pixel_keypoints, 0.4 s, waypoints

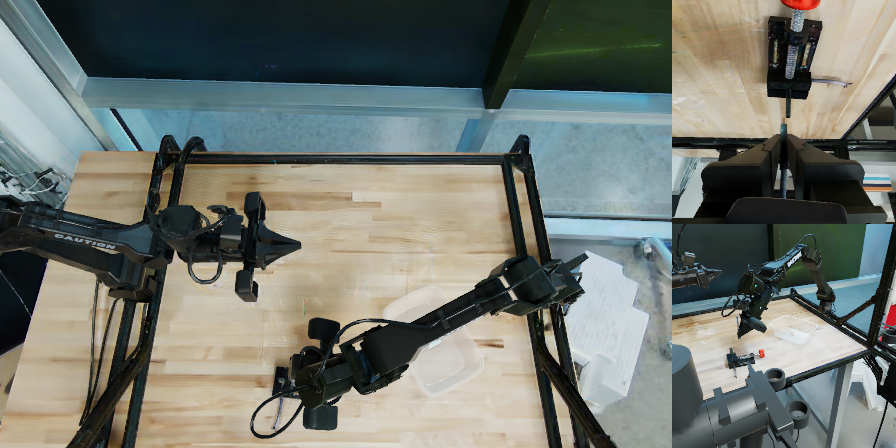R -67 287 868, -61 30 73, -3 91 -41, 6. Camera 1032, 0 -43 -90

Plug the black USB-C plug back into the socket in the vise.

R491721501455719500454735503
